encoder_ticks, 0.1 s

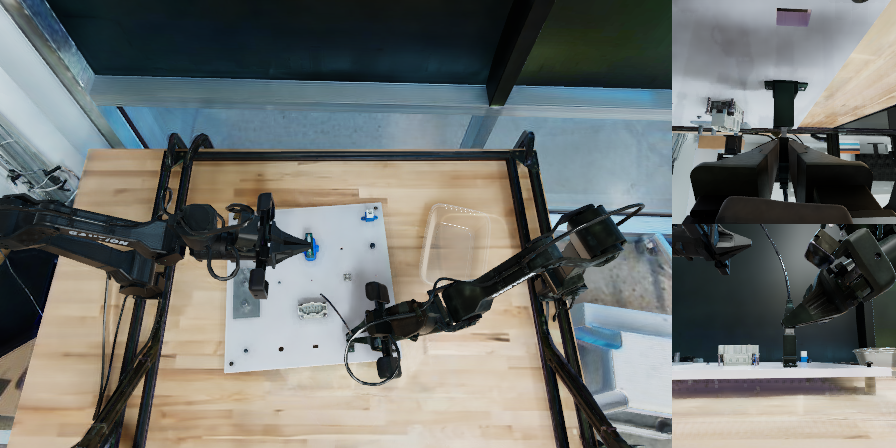R joints 19 104 48 24 12 6, 455 118 91, 84 8 -54, -10 99 -1, 7. Camera 486 304 1036, 0 -42 -91, -100 1 0
2262,3226,2588,2321,2182,2113,7

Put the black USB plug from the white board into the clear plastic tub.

2279,3223,2599,2312,2230,2139,0
